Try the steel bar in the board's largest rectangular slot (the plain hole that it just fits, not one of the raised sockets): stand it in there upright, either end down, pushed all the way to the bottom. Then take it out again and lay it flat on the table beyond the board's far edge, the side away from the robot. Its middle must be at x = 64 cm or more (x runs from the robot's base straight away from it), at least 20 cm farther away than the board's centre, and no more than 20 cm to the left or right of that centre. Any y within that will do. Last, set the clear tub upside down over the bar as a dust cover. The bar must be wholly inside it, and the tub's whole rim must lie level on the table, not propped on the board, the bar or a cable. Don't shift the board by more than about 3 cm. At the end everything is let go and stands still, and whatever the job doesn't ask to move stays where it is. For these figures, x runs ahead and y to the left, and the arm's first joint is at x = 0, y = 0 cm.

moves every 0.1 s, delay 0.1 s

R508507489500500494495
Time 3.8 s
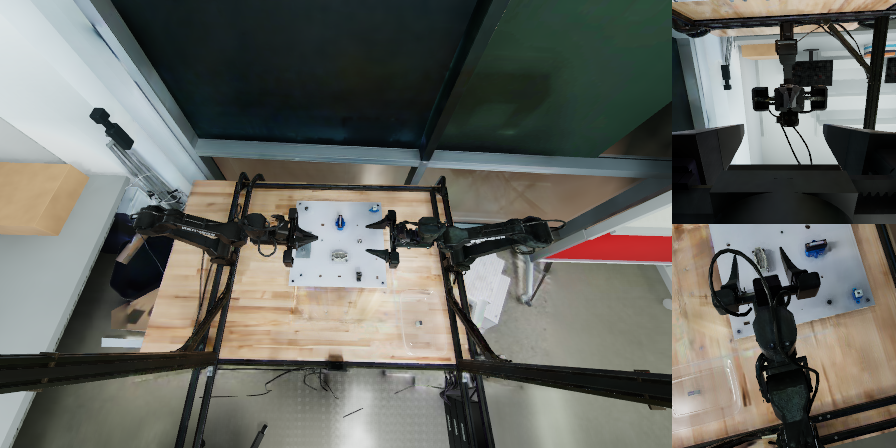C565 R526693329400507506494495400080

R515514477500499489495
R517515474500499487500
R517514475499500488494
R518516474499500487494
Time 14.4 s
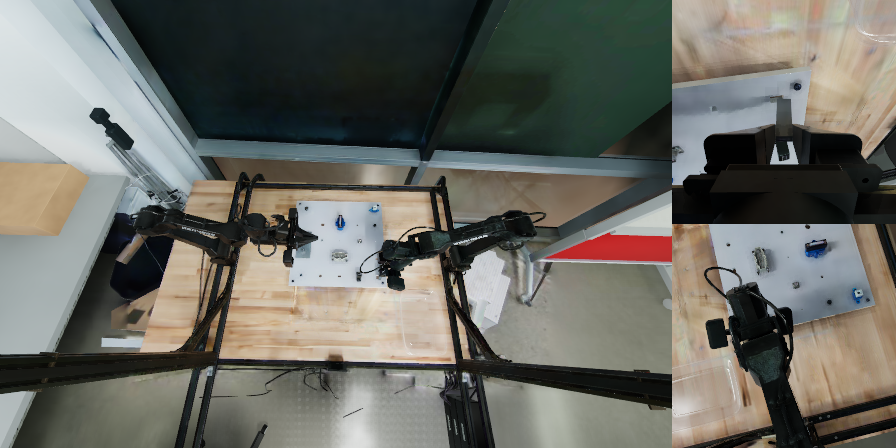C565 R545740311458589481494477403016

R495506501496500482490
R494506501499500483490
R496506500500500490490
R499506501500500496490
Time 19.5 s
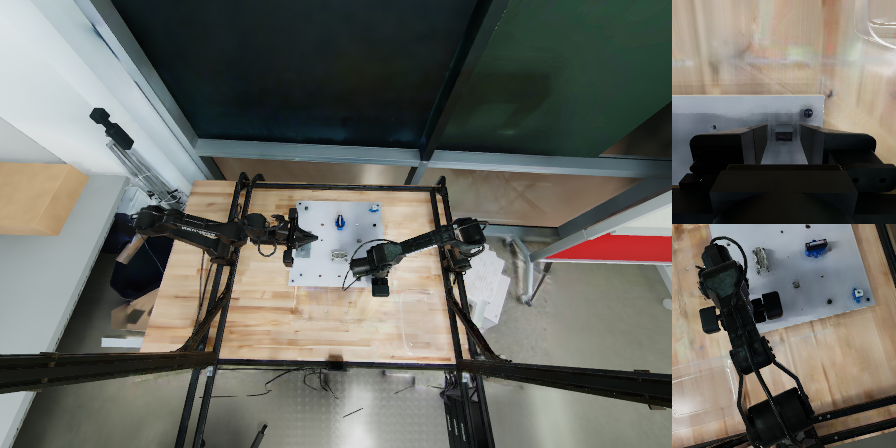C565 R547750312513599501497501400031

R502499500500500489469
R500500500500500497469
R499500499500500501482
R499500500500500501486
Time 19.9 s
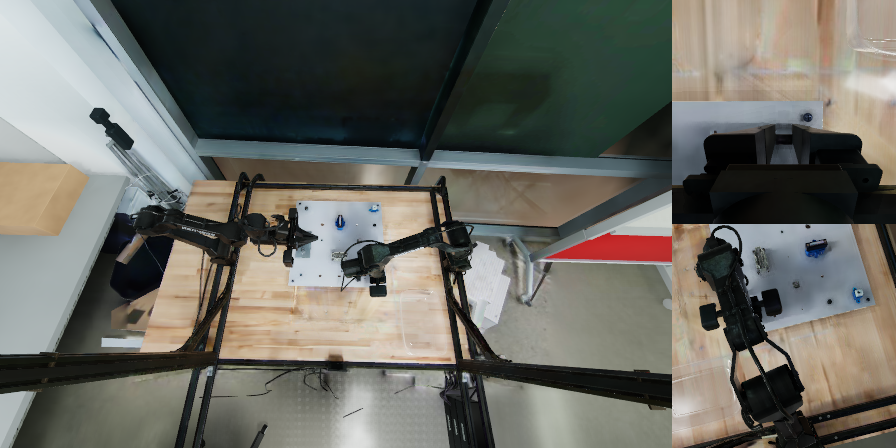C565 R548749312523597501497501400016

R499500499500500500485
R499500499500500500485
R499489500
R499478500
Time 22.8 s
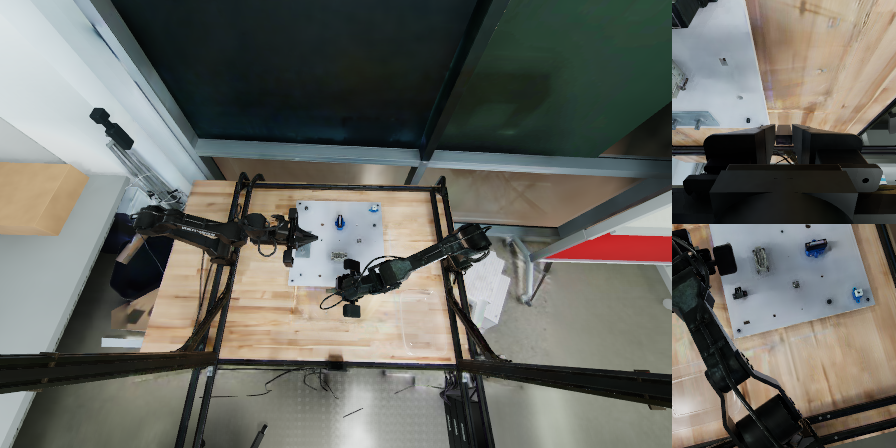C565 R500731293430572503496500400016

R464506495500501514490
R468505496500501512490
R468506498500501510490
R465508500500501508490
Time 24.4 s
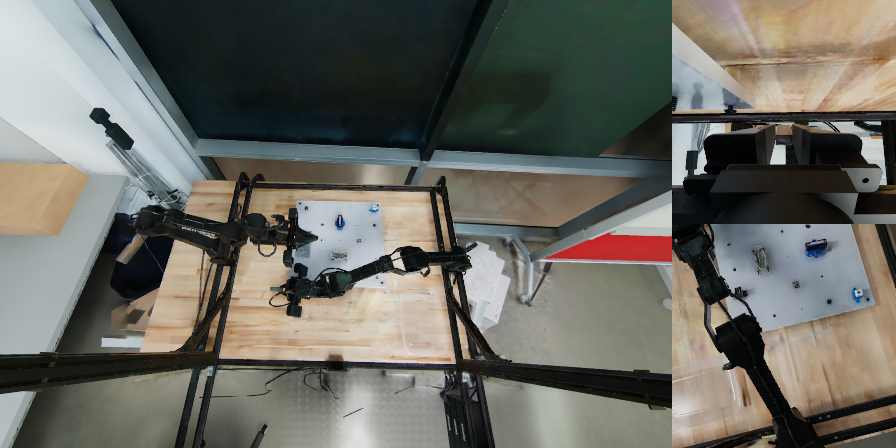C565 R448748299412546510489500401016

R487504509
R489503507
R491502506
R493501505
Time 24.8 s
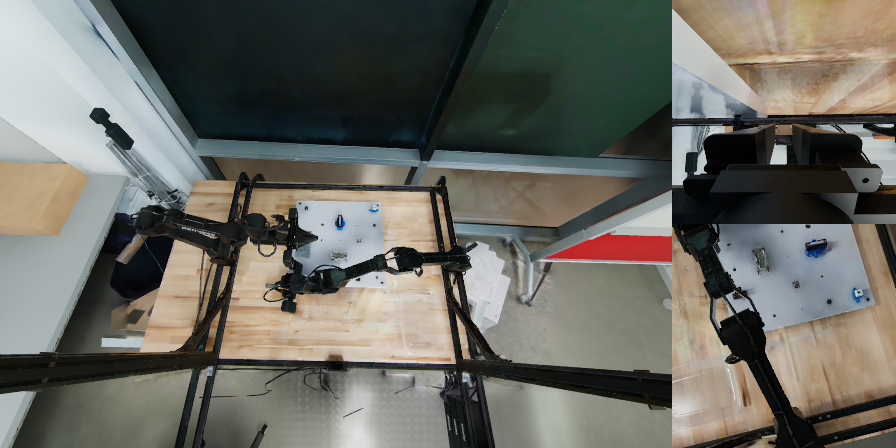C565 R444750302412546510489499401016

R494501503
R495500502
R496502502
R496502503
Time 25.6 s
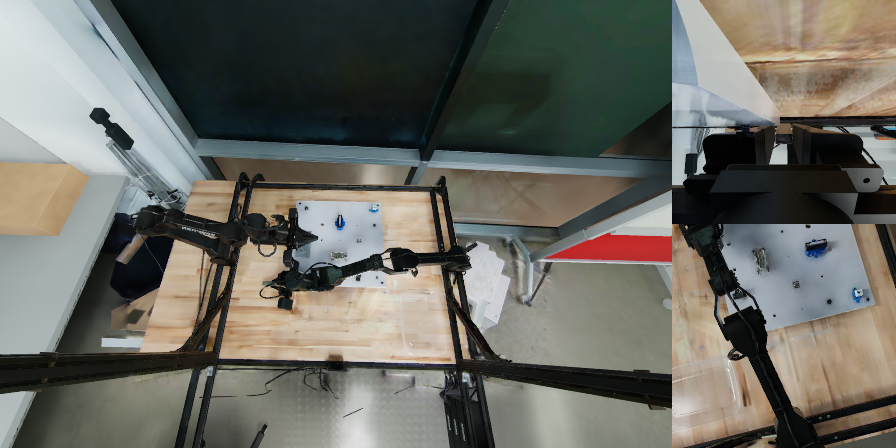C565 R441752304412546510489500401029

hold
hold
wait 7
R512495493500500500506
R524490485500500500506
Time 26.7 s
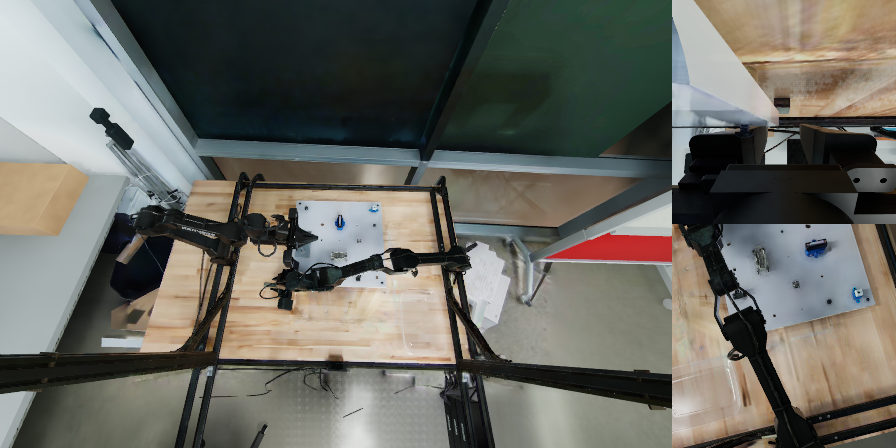C565 R442751304412546510489500401033

R523489485
R524490486501498499500
R529490489503497498500
R530490488503497498500
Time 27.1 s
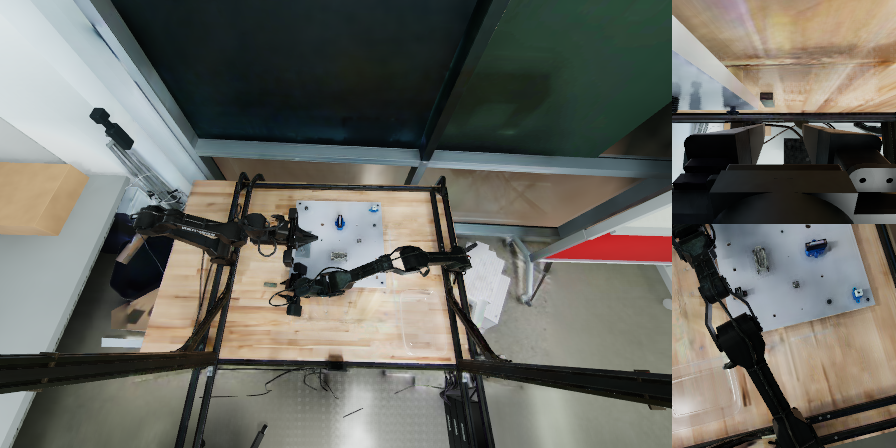C565 R453747298412547509491501400037

R531490487504496498500
R532489489505495497500
R534489490506495496500
R534488490506495496500
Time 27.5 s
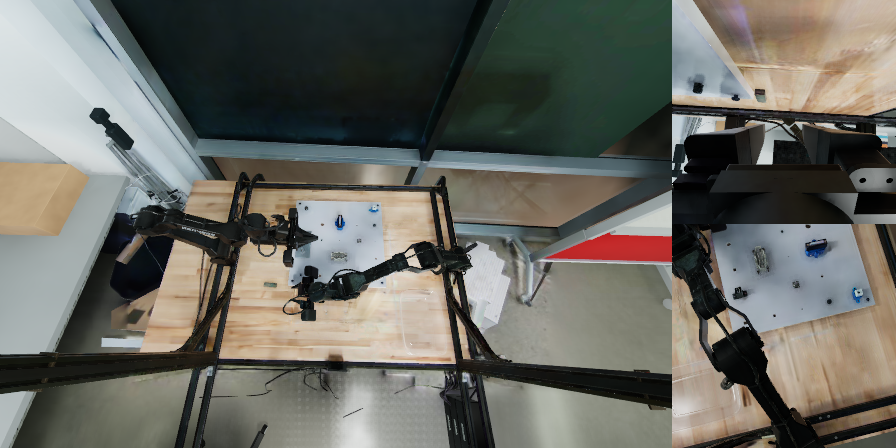C565 R466741293414550506498508400037

R535490489506495496500
R534490489506494496500
R534490490506493495500
R534490490507492493500
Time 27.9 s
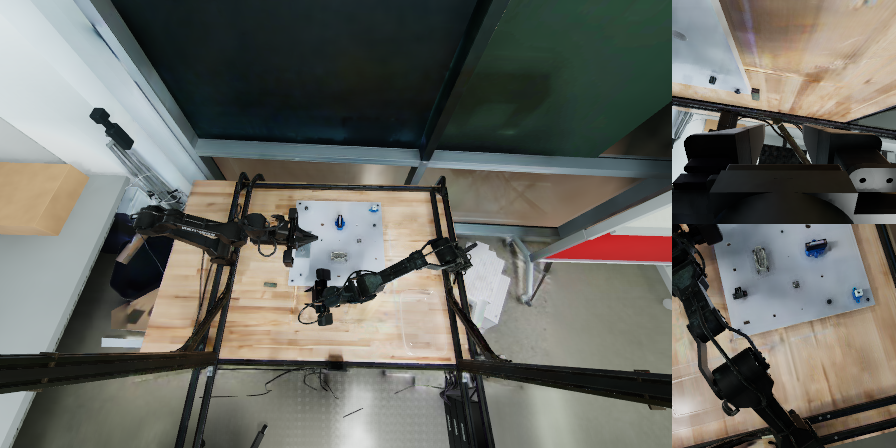C565 R479737288416555503507516402037

R532491490507492493500
R533492489508491492500
R534491489508489490500
R523494493505492493500
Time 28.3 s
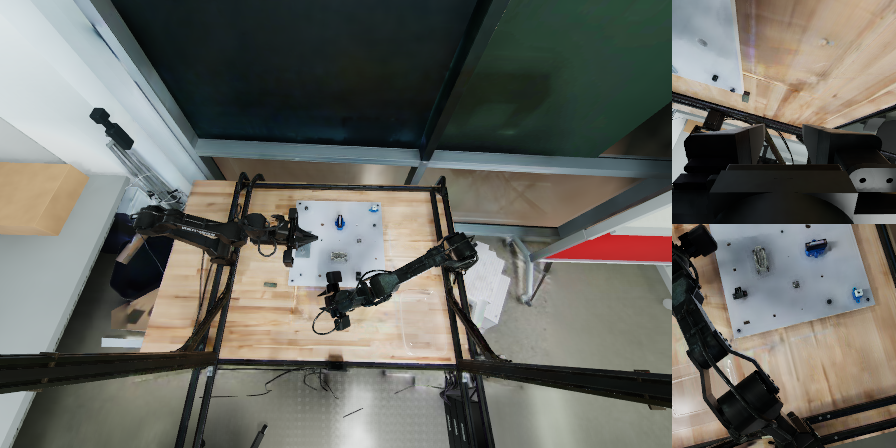C565 R493732284423564499522525406037

R520494493505492493500
R524494493507490491500
R529492490509487488500
R529493490509487488500
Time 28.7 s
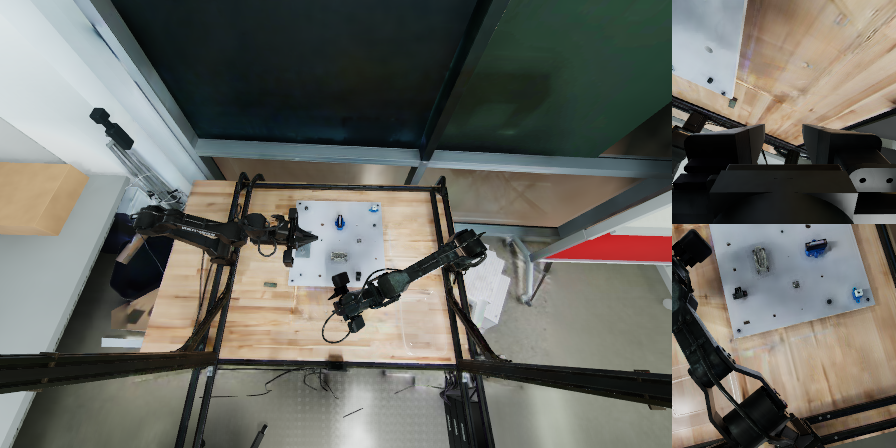C565 R502730281433574495538528412037

R529493491508487488500
R528494491508487488500
R528493491508487488500
R529493491509488488500
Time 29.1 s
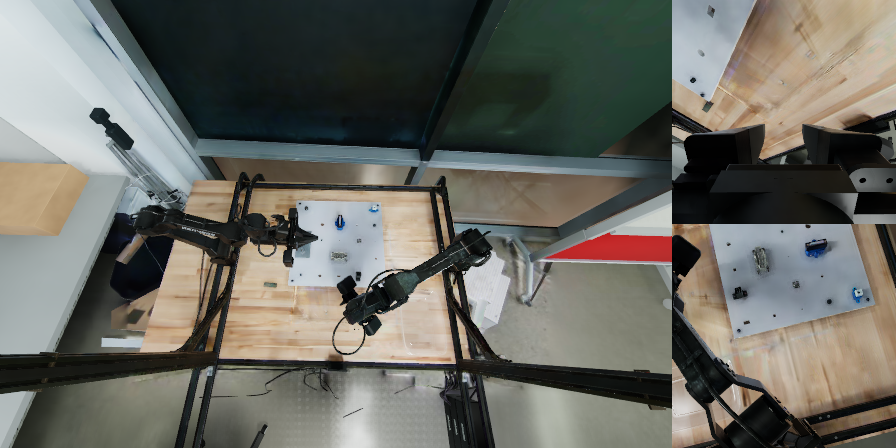C565 R514727277448585493558529424037

R529493491509488488500
R529492491508487488500
R529495492507487488500
R529497492507487488500
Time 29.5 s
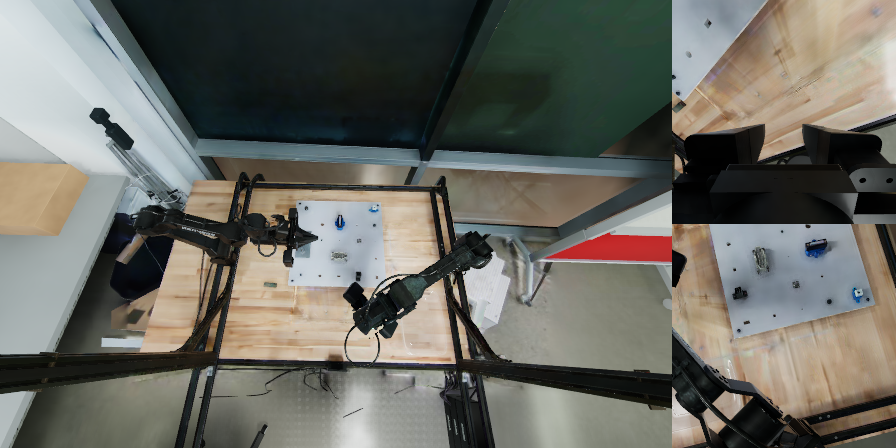C565 R525724274464593495575526439037

R528500492506486487500
R529501492505486487500
R529504492504486487500
R528506492504486487500
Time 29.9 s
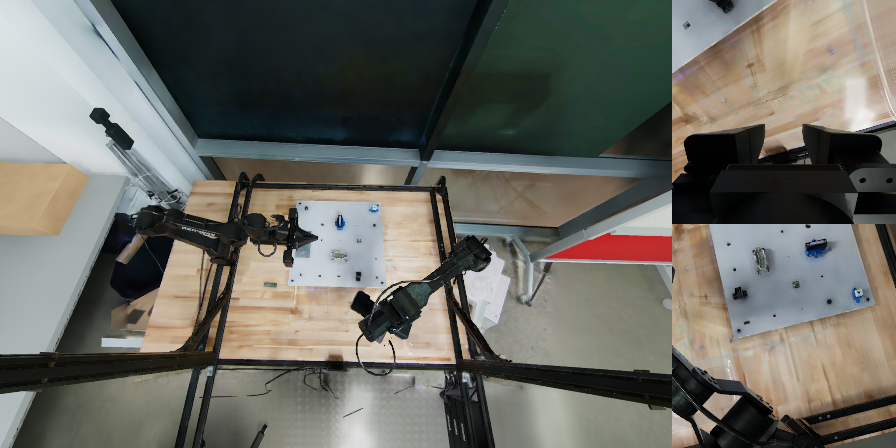C565 R537723271482598497589515456037

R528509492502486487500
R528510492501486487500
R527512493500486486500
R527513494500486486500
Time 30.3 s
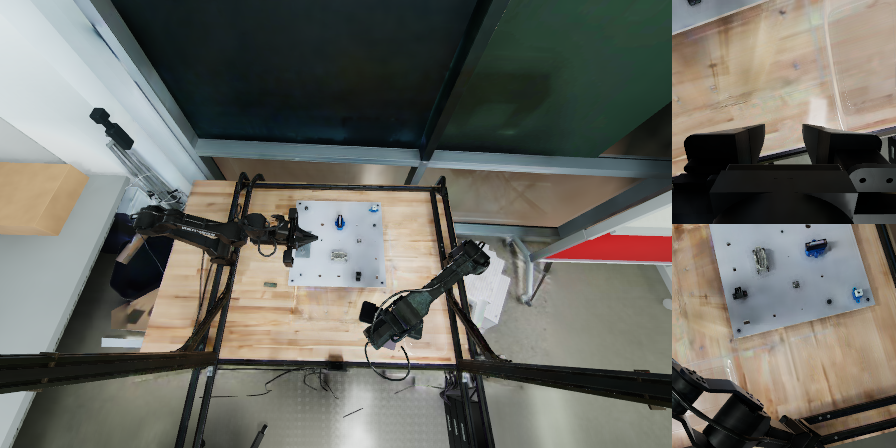C565 R548727268501600497597498474037

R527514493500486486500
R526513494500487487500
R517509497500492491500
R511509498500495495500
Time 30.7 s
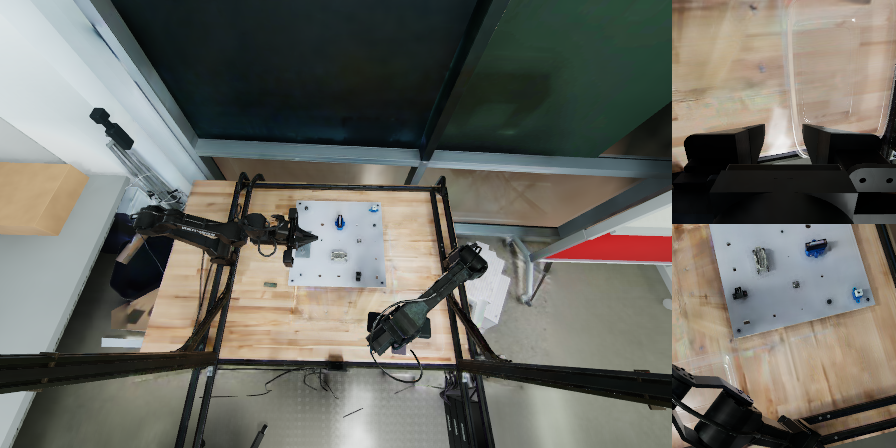C565 R557731266519598497598481491037

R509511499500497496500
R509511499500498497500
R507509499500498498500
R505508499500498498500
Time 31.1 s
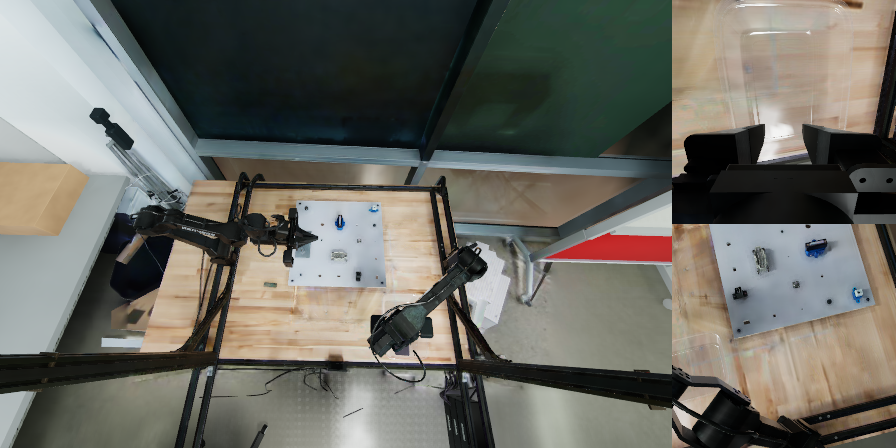C565 R560735265523597498597477493037

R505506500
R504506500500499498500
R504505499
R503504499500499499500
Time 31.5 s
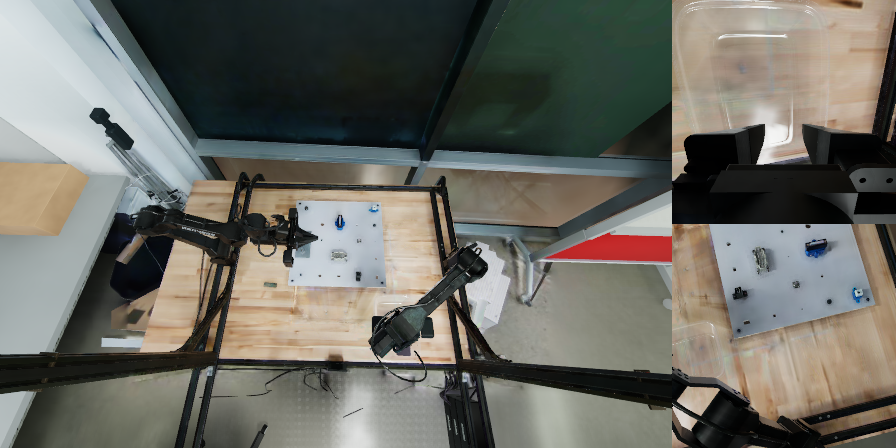C565 R562737265525597499597475495037

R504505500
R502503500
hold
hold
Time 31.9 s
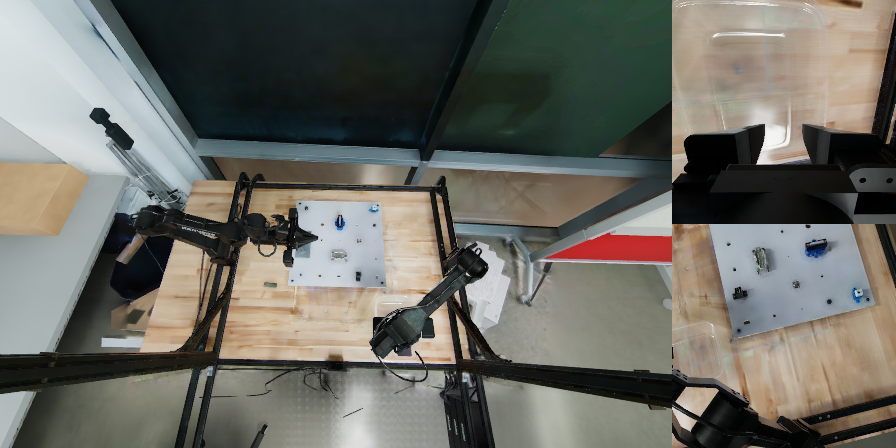C565 R563739265525597499597475496037

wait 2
R486496497500499501500
R471492494500498503500
R477494496500499503500
R477497496500499503500
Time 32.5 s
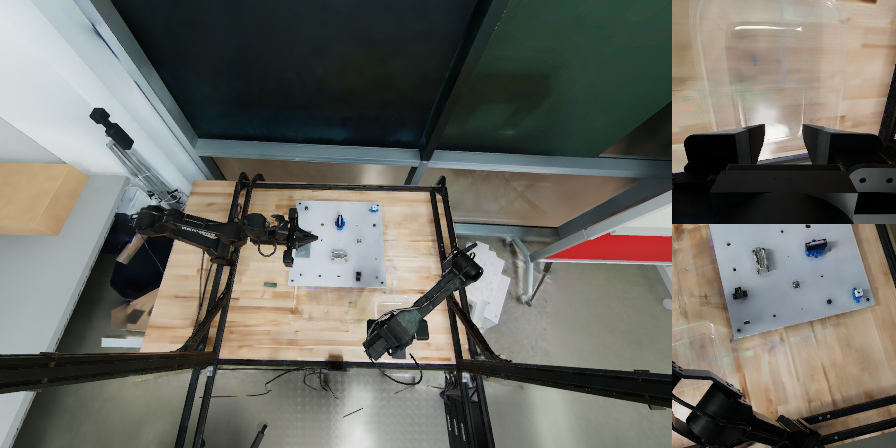C565 R555737264522597499597478498037

R471497493500499503500
R478497495500499503500
R479503495501499503500
R477508492500499503500
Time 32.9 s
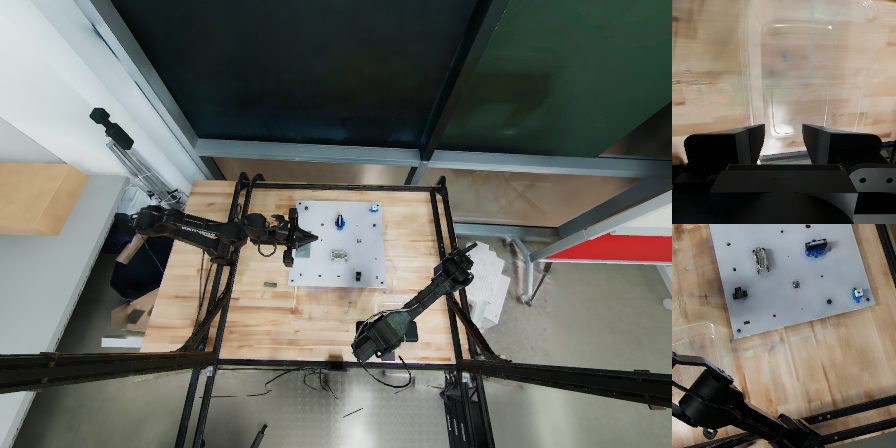C565 R546737261519598499598481498037

R480506493
R491511497500500499500
R498516498501500497500
R499517498501500497500
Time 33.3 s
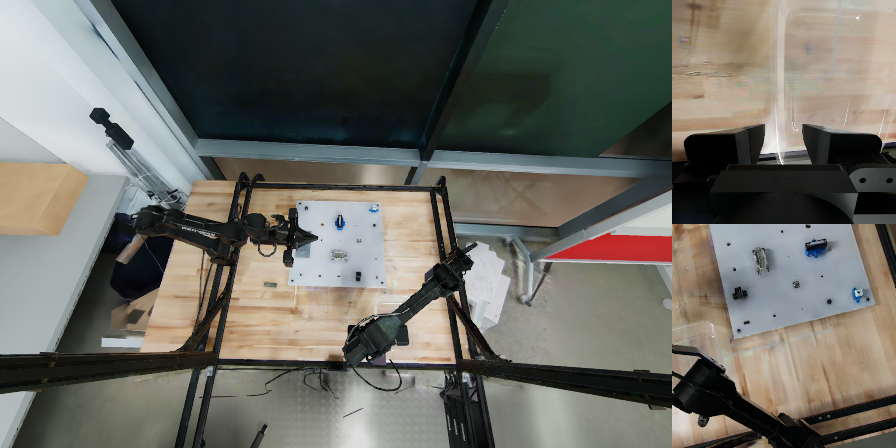C565 R541741260519598499598481499037

R499510499
R501507500500500498500
R502508500500500497500
R503508500500500497500
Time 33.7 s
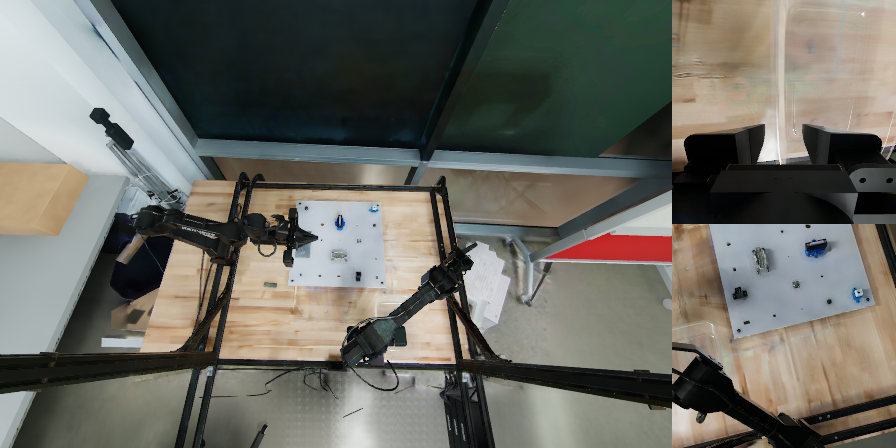C565 R541745259522598500598478499037

R503507500500500497500
R502506500
R501506500500500498489
R502506500500500498489
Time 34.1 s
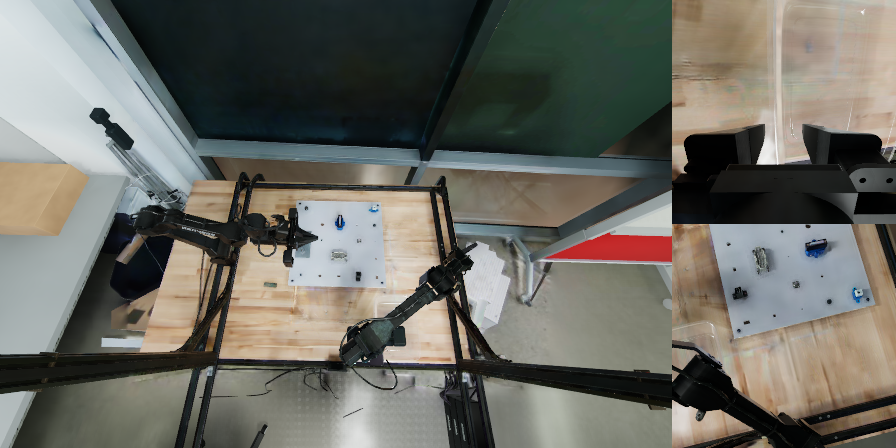C565 R542747259525597499597475498034

R501505500500500499493
R501503500500500499473
R501501500500500499473
R500500500500500500486
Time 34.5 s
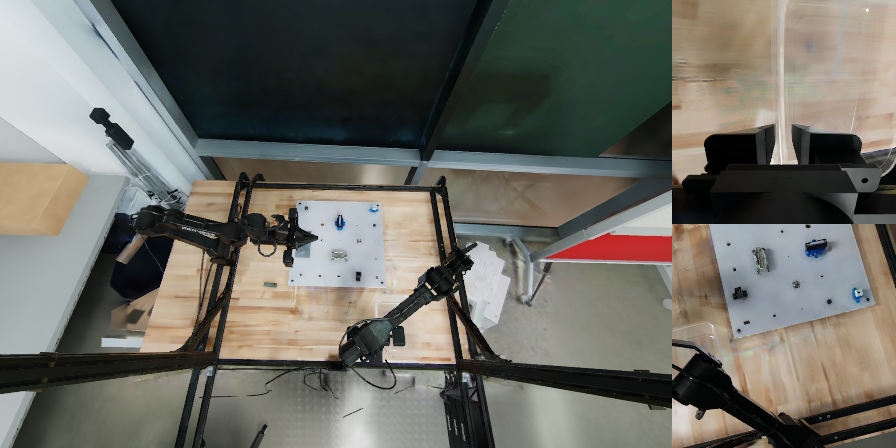C565 R542748260526596499596474498007

R500501499500499500495
R500501500501500500495
R500501500500500500495
hold
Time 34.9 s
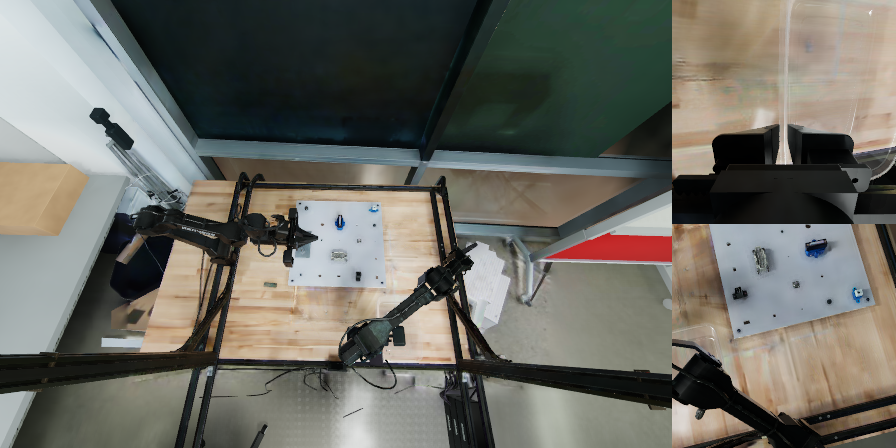C565 R543748259527596499596473499006

hold
hold
hold
R498486500500500504495
R496472500500500509495
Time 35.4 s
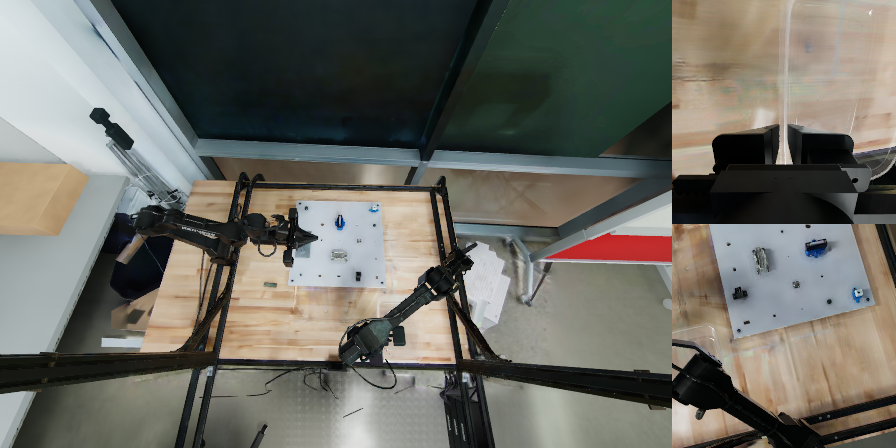C565 R542747259526597499597474499006

R490456502500500515495
R485449504499501519496
R490467504500501513496
R497489502500500505496
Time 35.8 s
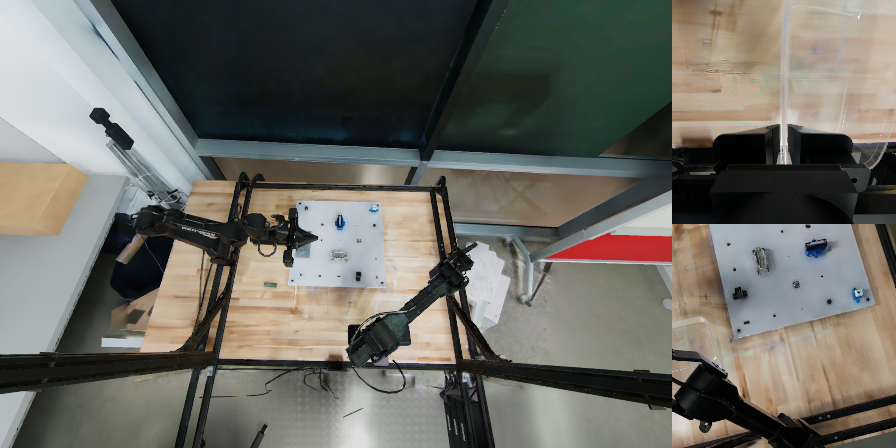C565 R538732260506600499600494499005

hold
hold
hold
hold
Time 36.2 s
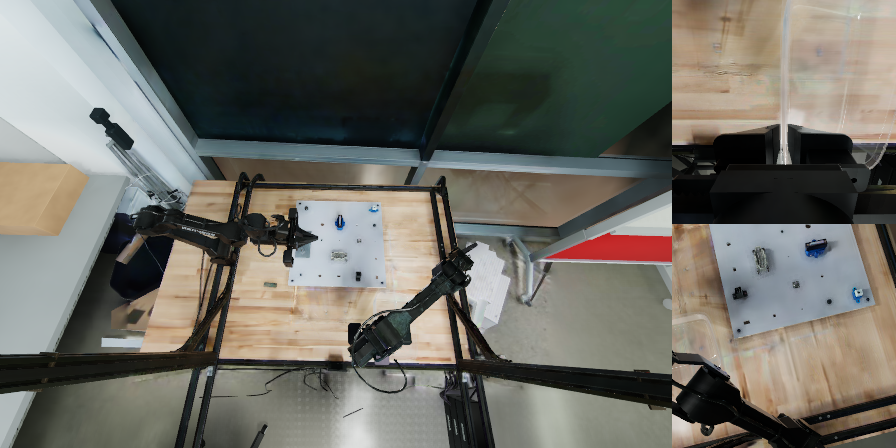C565 R538731260504600499600496499005

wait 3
R493484501499499507496
R487468503499497515496
R482460504499497520496
R482461504499497520496
R483466504499496519496
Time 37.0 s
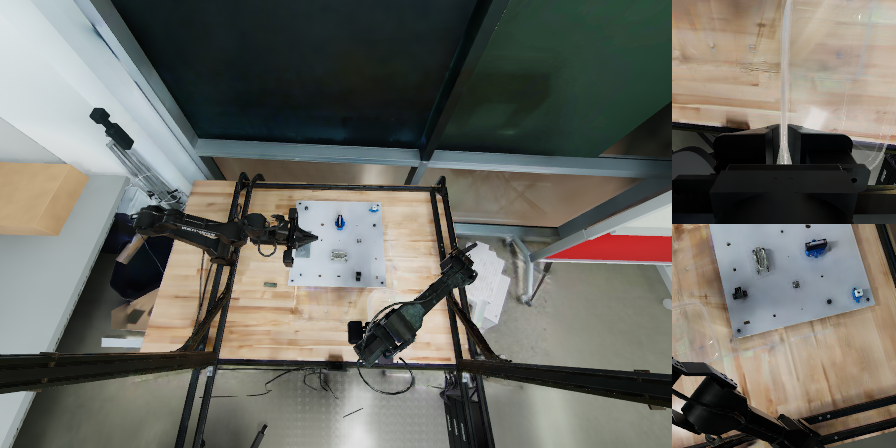C565 R531718261481598497598519503005

R483468504499496520496
R482475504498497520496
R482480503498497519496
R481487503497496519496
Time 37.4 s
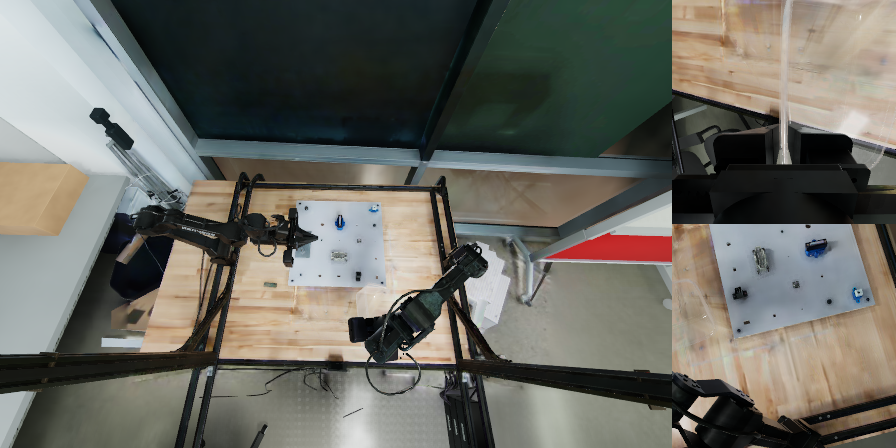C565 R524707262456590493589544508005

R481490503497496519496
R481491502497496519496
R481491503497497519496
R480492503497497519496
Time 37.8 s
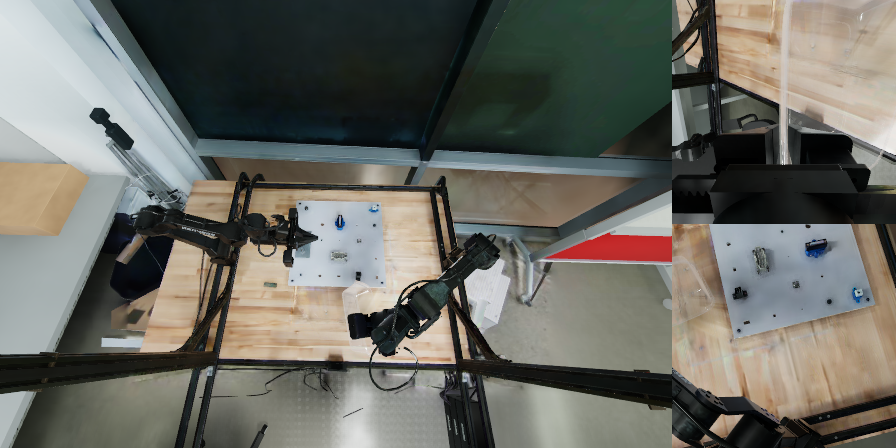C565 R516704263435575486574566511005

R479492503496496519496
R478493503496496519496
R477495503496497519496
R476498503496497519496
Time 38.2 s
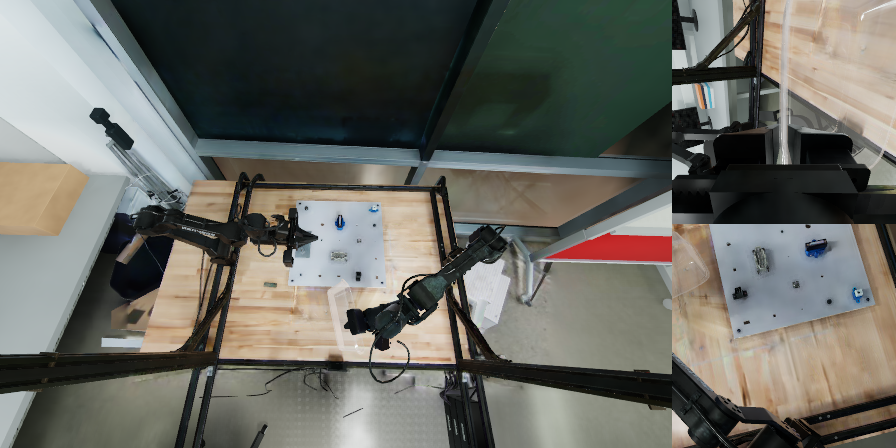C565 R507702264419555479554584510005

R475499504496497519496
R472502504496497519496
R470503504495498519496
R468505504495498519496
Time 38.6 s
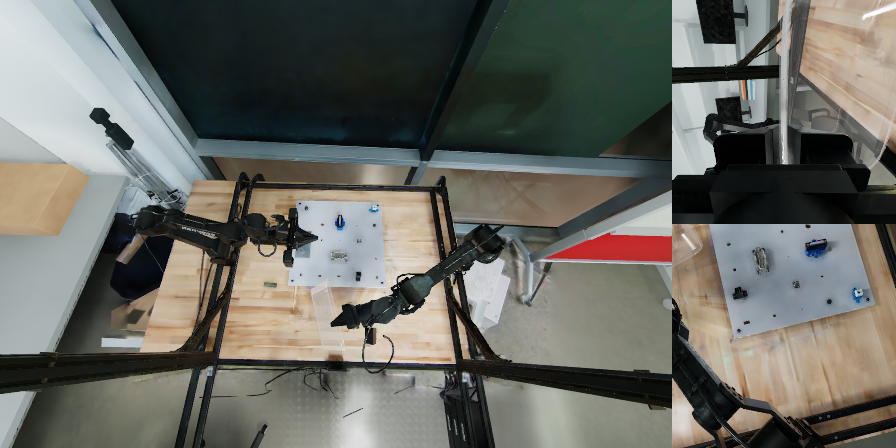C565 R496702266408530473529595507005

R467507504495498519496
R466507505495498518496
R465508505495498517496
R476506503496498512496
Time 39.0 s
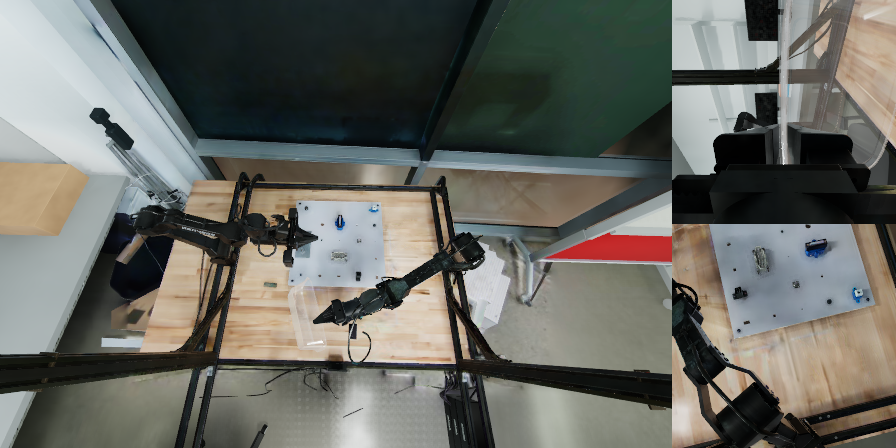C565 R482706268405505469505600500005

R476506504497499510496
R470507505497499510496
R466508507497499511496
R465509508498500508496
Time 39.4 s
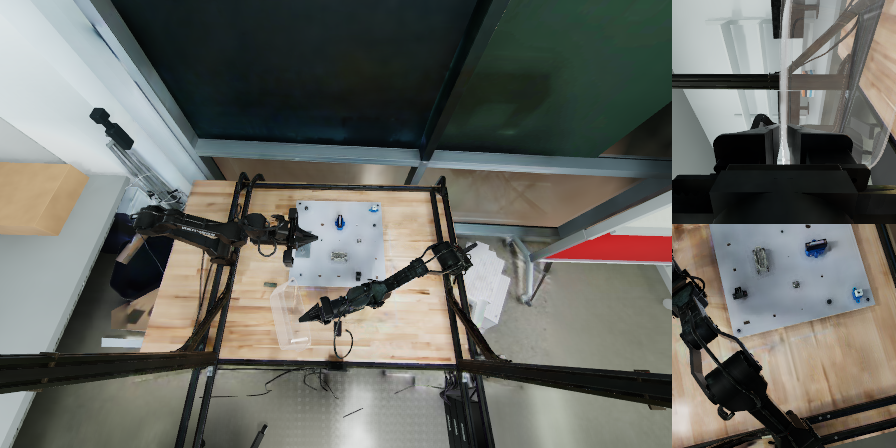C565 R470709270406490468491599496005

R465508507498500507496
R465507507498500506496
R465509508499500505496
R465507509499500504496
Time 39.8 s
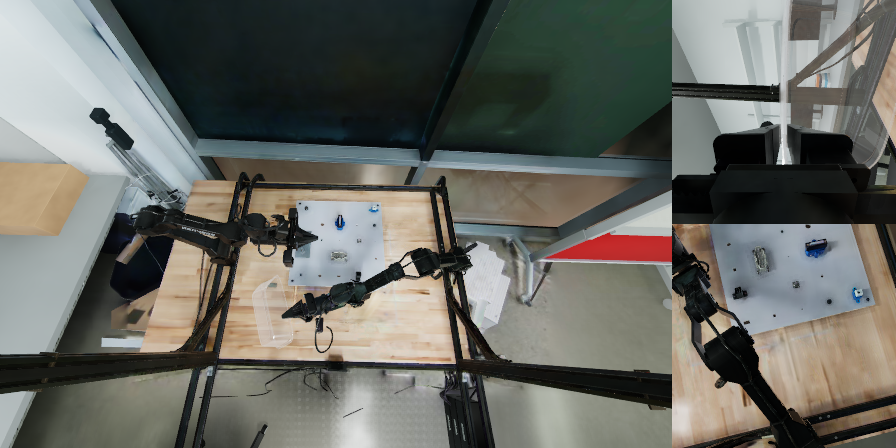C565 R456713273407481468483598494005

R465509508499500503496
R479505505
R484508504
R483512503499499501496
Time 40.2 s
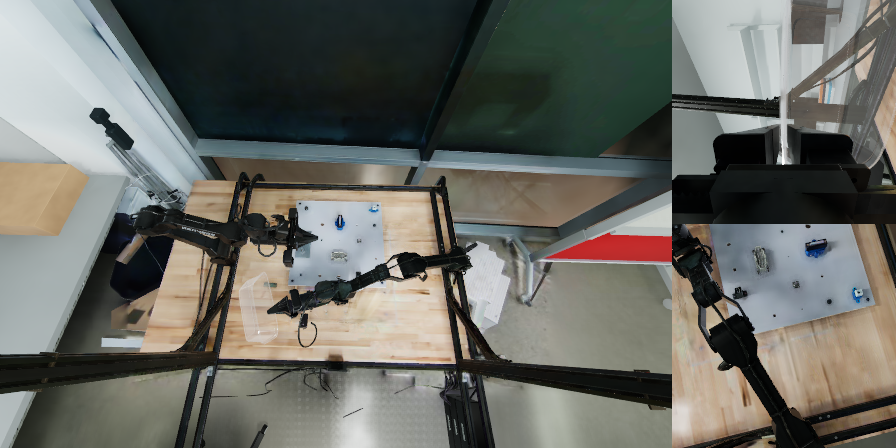C565 R446716275408479468480598493005

R482513505
R486509506
R491508504
R494509502
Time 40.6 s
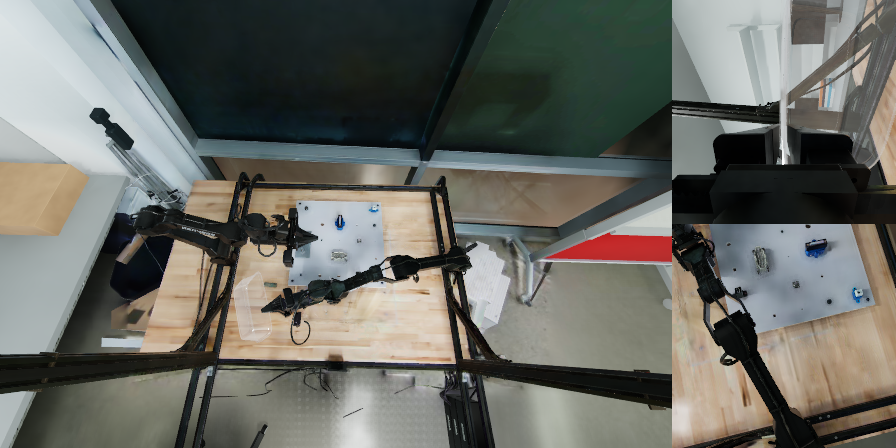C565 R441720277408478468480598492005

R495509503
R496507502
R496504502
R496506502
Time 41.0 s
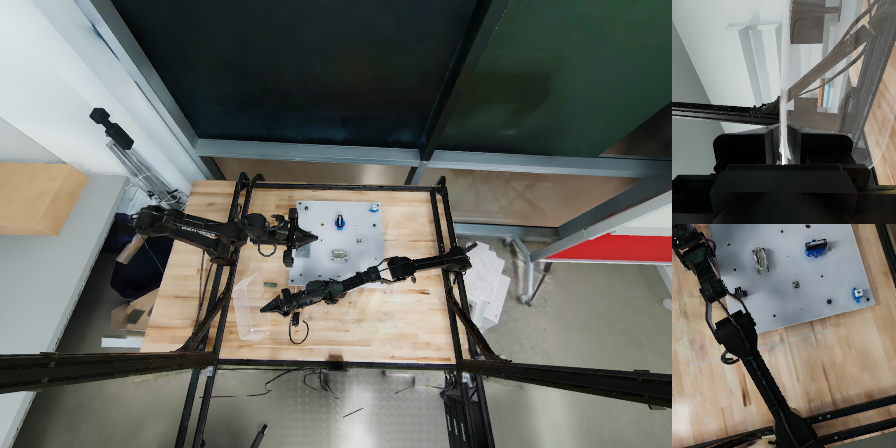C565 R439724278408478468480598492005

R497505502
R497505502
R498505501
R499502501
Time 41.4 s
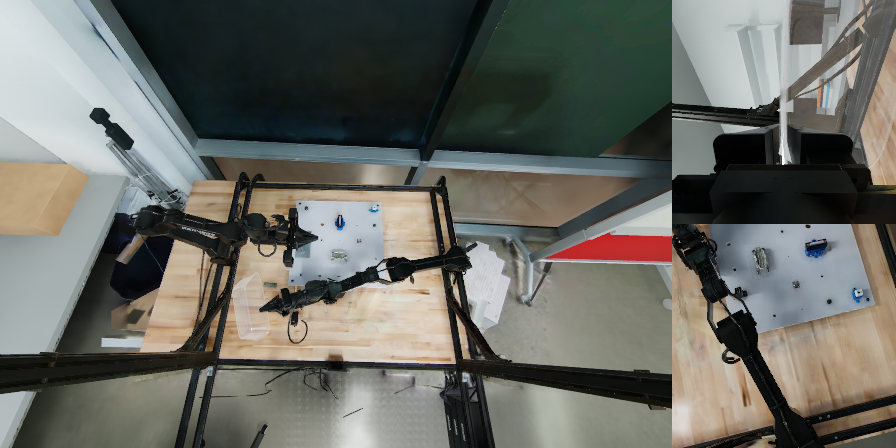C565 R438725278408478468479598492005

hold
R500502500
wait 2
R499502500
R499502500
hold
